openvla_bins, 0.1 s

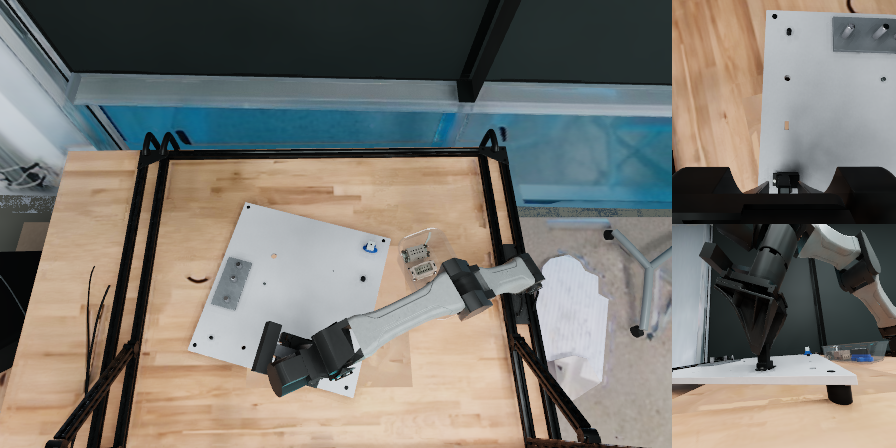R -63 299 947, -45 25 86, 24 -89 38, 34. Camera 1057, 1 -40 -92

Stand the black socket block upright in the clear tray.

128 128 128 128 128 128 114
